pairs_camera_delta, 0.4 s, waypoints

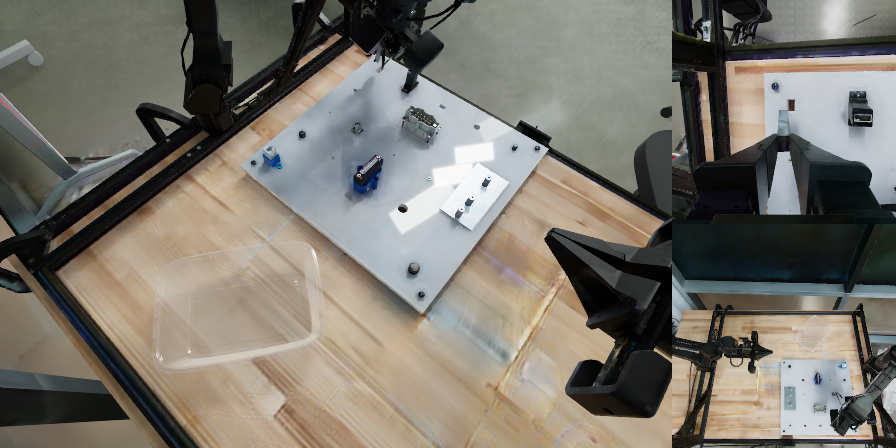R 82 -318 652, -8 11 99, 72 70 -2, 10. Camera 536, 0 -45 -89

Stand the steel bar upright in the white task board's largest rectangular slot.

position x=+3 y=-1 z=+10 rotation rx=+1.1 ry=-0.6 rz=-1.1 grip=-10
